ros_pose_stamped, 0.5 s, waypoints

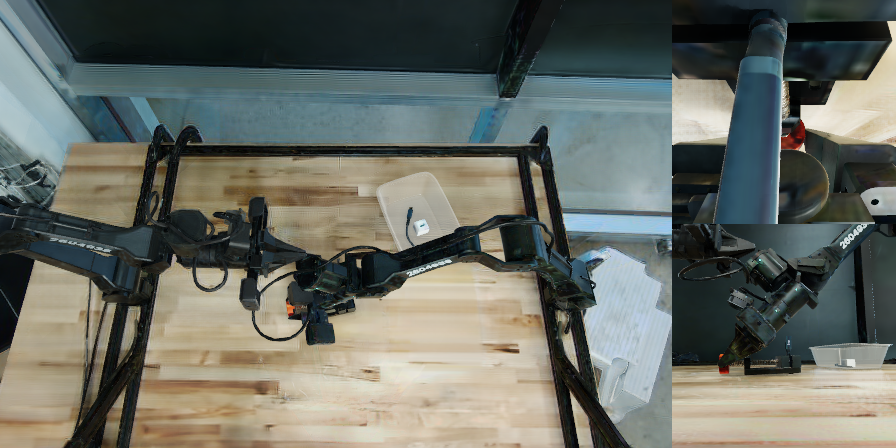R 573 36 26, 70 11 -71, -18 98 -3, 35. Camera 467 297 1029, 1 -42 -91, -100 -2 -1
pose: {position: {x: 0.5725, y: 0.0355, z: 0.0259}, orientation: {x: -0.090, y: 0.919, z: 0.022, w: 0.383}}
gripper: {position: 0.0347}

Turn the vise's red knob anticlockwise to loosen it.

pose: {position: {x: 0.5732, y: 0.0326, z: 0.0255}, orientation: {x: -0.015, y: 0.910, z: 0.204, w: 0.360}}
gripper: {position: 0.0235}
